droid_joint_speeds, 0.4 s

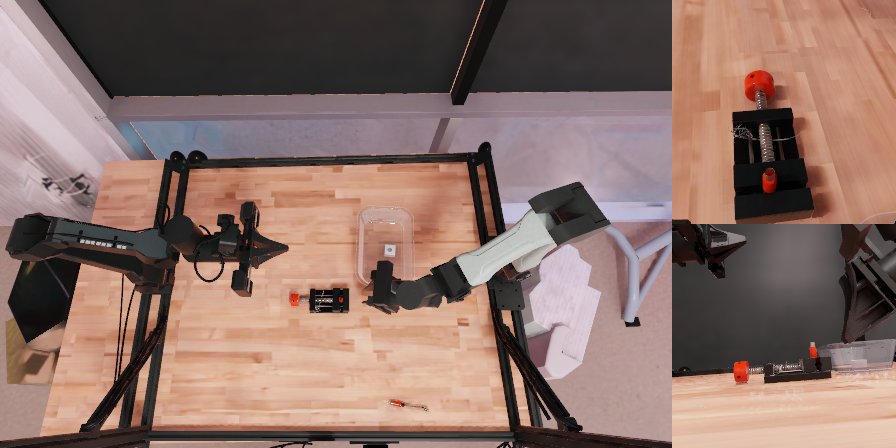R joints 22 88 35 16 27 15, 362 71 64, 83 -16 -54, -16 -99 5, 29. Camera 441 312 1067, 0 -40 -92, -100 1 0

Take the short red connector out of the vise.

[-0.08, 0.27, 0.09, 0.23, -0.07, -0.05, 0.59]
